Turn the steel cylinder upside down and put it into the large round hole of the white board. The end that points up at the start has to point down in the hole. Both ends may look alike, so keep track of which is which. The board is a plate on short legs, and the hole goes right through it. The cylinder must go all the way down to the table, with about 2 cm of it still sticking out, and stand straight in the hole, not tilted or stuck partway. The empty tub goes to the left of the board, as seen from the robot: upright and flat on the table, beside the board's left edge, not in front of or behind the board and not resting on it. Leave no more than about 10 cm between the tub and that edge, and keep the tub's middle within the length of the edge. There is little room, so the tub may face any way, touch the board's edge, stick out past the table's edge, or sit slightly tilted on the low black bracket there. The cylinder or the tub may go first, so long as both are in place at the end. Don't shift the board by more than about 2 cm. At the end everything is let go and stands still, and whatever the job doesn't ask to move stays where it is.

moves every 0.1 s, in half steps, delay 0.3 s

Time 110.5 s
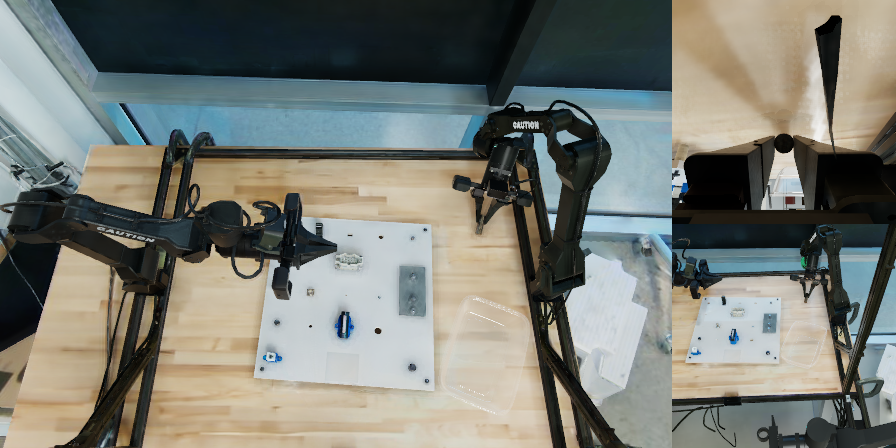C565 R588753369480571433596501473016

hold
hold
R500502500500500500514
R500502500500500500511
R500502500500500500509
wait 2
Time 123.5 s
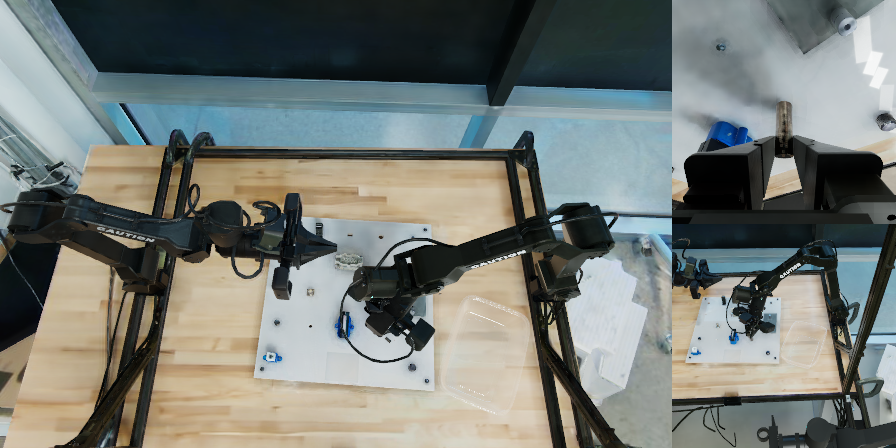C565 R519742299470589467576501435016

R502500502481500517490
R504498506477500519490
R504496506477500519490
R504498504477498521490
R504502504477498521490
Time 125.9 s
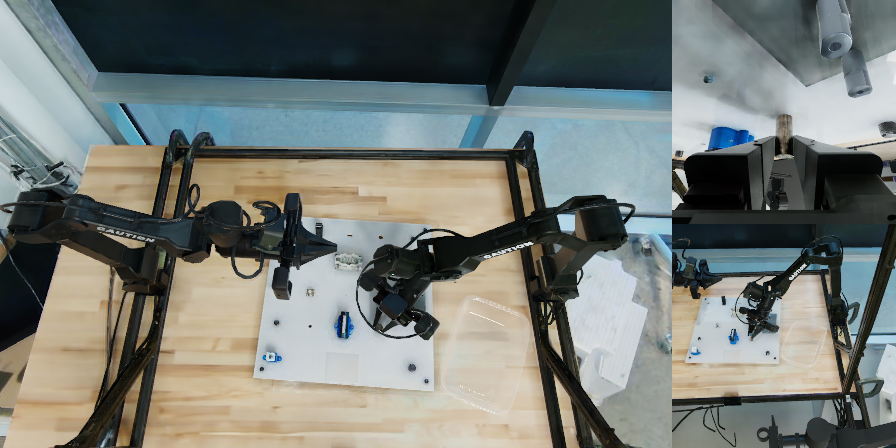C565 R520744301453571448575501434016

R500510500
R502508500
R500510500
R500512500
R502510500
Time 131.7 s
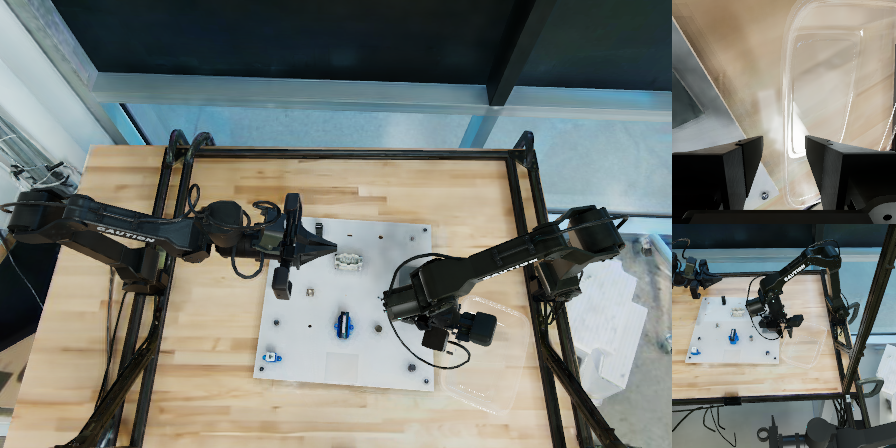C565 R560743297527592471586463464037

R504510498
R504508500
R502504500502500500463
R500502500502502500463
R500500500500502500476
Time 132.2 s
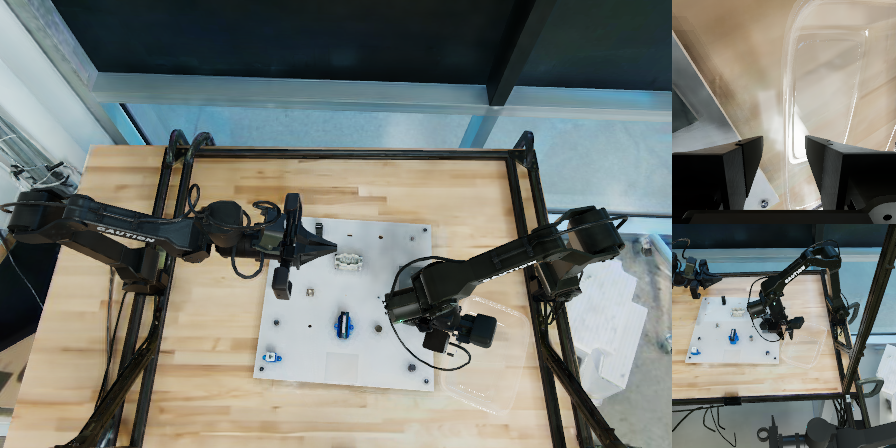C565 R560745296527592471586463464037

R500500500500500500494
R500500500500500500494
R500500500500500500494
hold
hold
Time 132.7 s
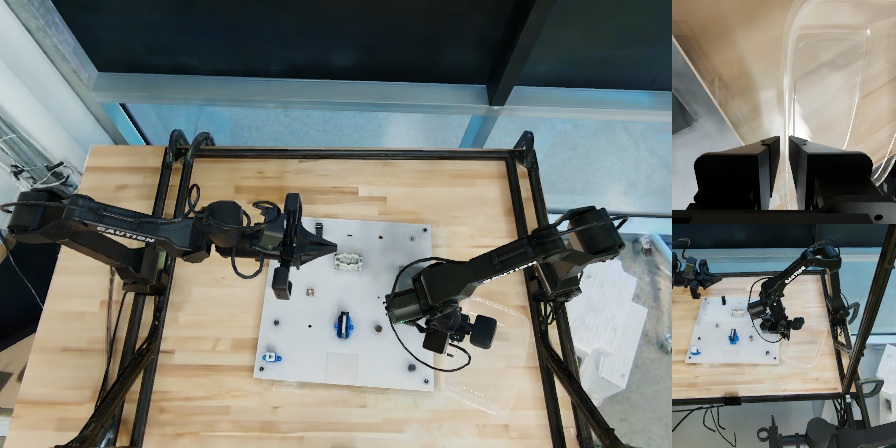C565 R560745296527592471586464464007

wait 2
R500482500
R500462500
R491446488500510500494
R485440479498518500494
R474450465498530500494
R467464456498536500494
R463480450498538500494
R461488450498540500494
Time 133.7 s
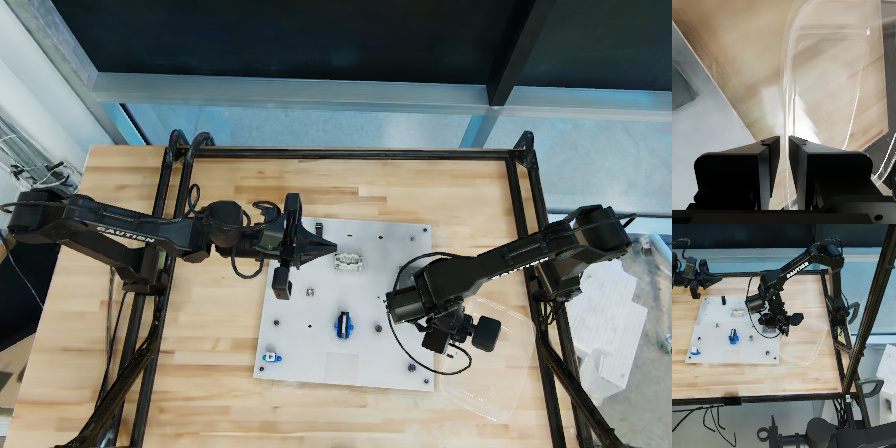C565 R558734293524592468581463455007

R463492452498538500494
R463496454498538500494
R465500456498540500494
R466500458498540502494
R470504462498538500494
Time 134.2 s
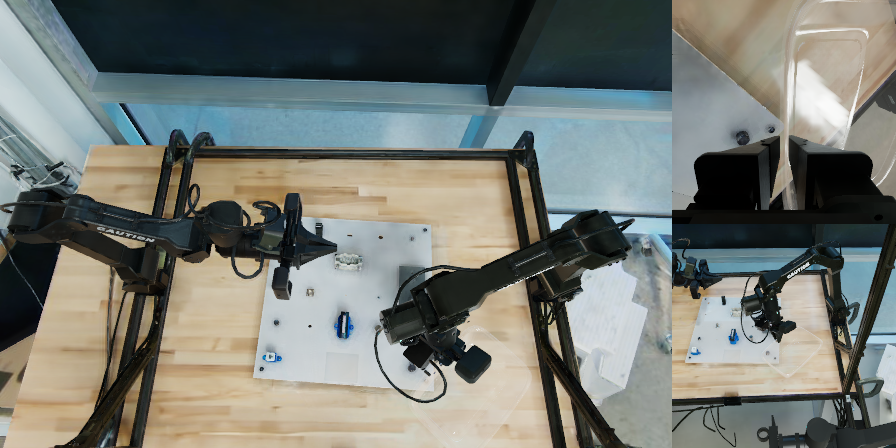C565 R549731280512592462562463430007

R470506464498538500494
R472510466498540500494
R474514469498540500494
R481520475498538500494
R481522479498538500494
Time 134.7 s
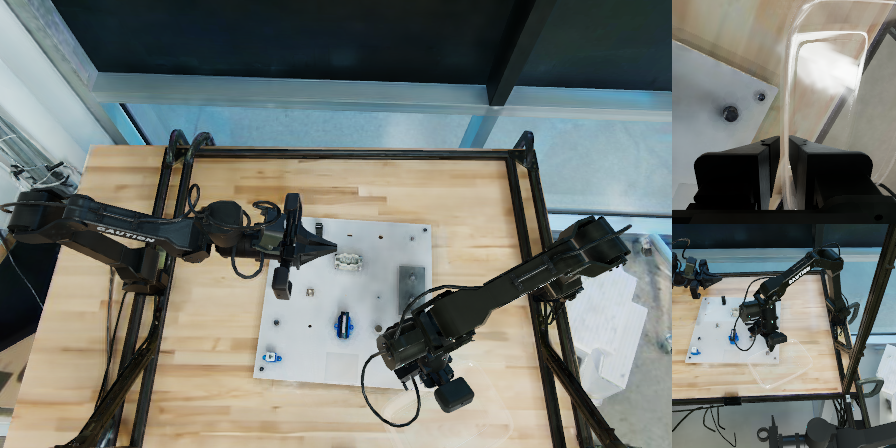C565 R541732270497592460536463414007

R485526485500532500494
R489526489500526500494
R496528494500514500494
R496524496
R498514498
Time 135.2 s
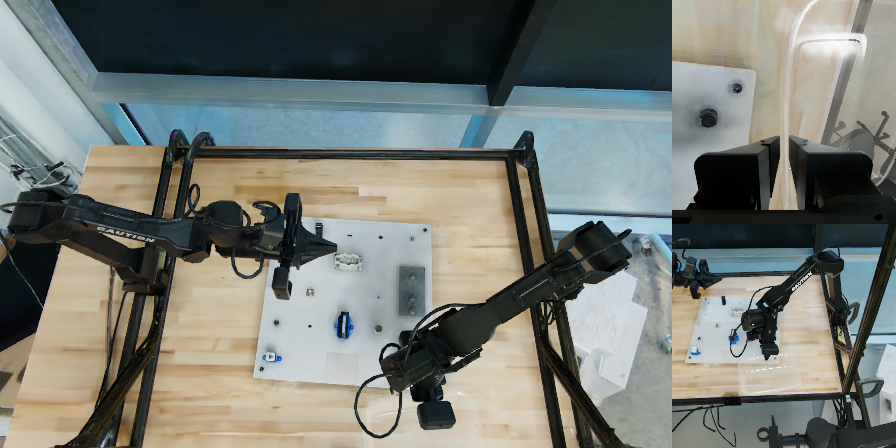C565 R537738265486592463509464407007

R500512500
R498514500
R500512498
R500510500
R500512500
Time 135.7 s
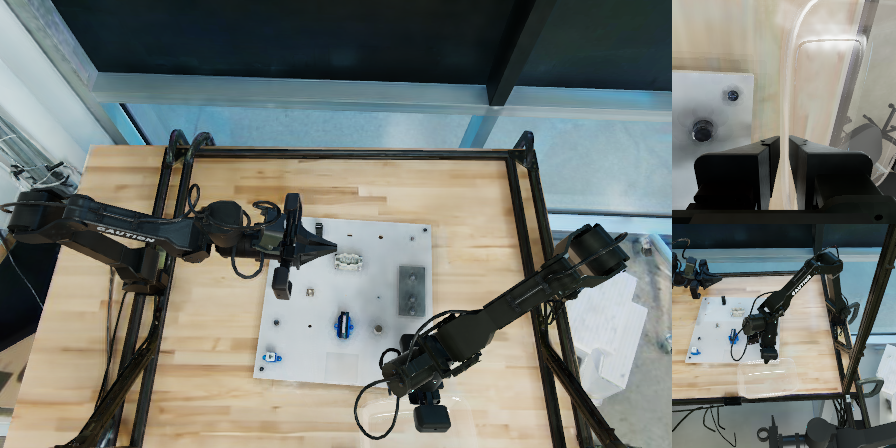C565 R537743265485592463507463407007

R498510500
R498510500
R500510500
R500506500
R500504502
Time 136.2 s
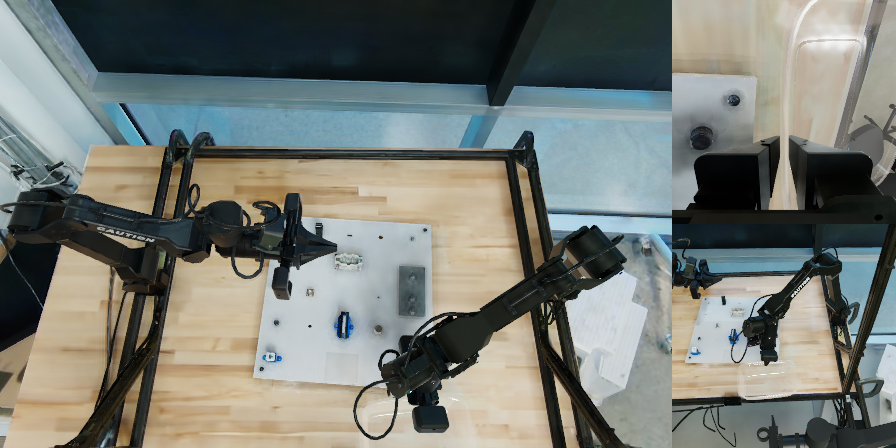C565 R537745265485591463507463407007

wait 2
R502504502
R502504502
R500502500500500498519
R500502500500500498519
R500500500500500500515
hold
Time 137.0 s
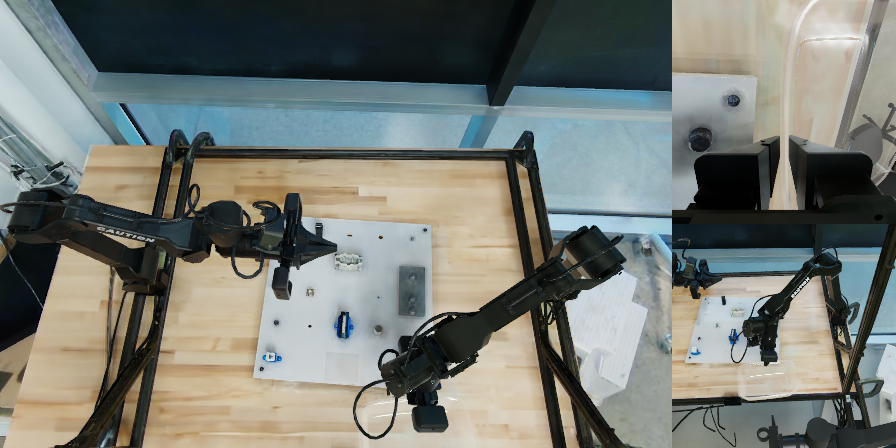C565 R537746265485591462507463407009

R498496498
R498496498
R498496498
R498478506
R499458514
R514440507
R530432498
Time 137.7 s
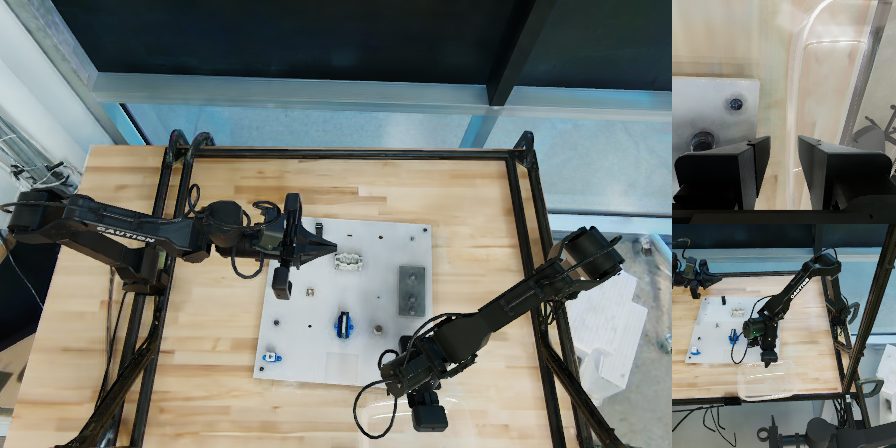C565 R537745265485592463507464407024

R539440486
R539454482
R535468480
R529474482
R513484489
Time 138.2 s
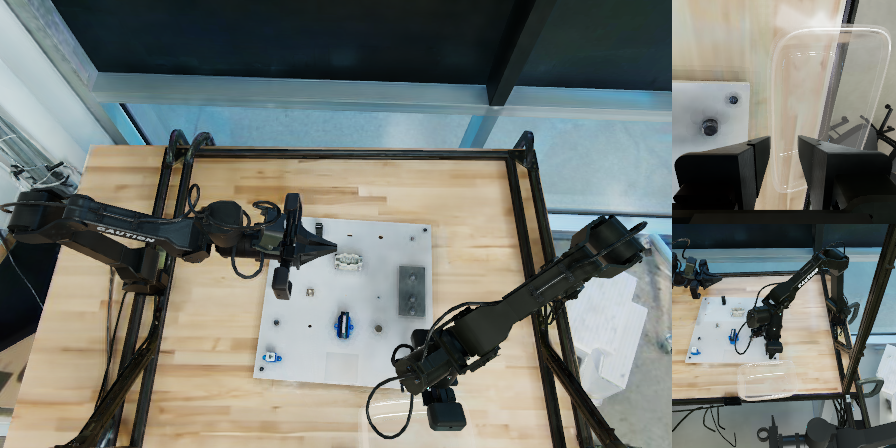C565 R544731264485592463507464407024

R504492496
hold
hold
hold
hold
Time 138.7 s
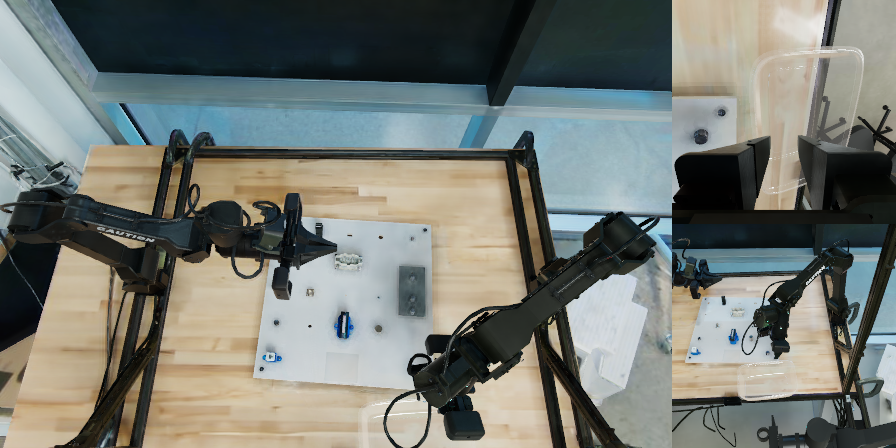C565 R548728262485592463507464407024

hold
hold
hold
hold
hold
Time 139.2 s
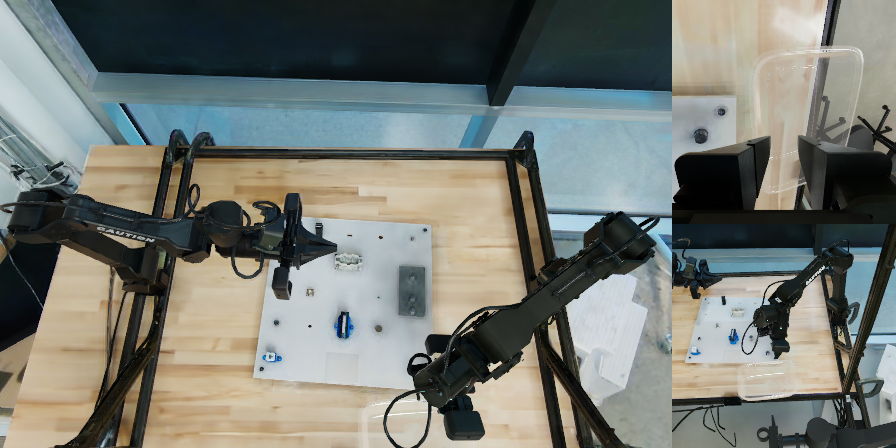C565 R547728262485592463507464407024

hold
hold
hold
hold
hold
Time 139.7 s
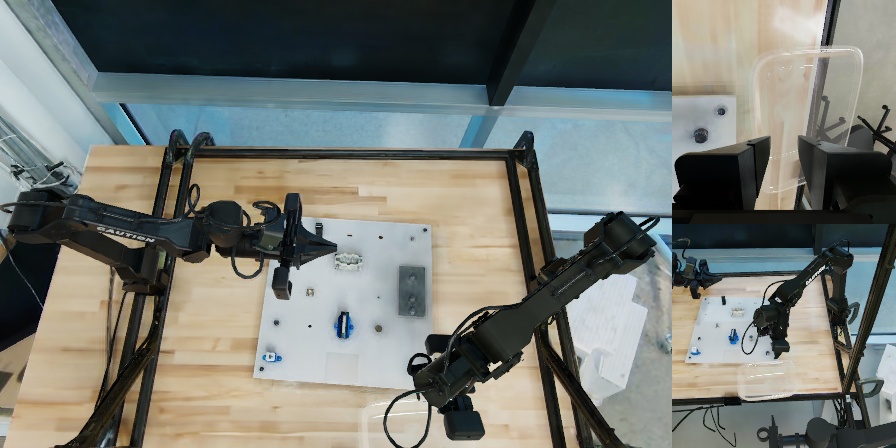C565 R547728262485592463507464407024

done
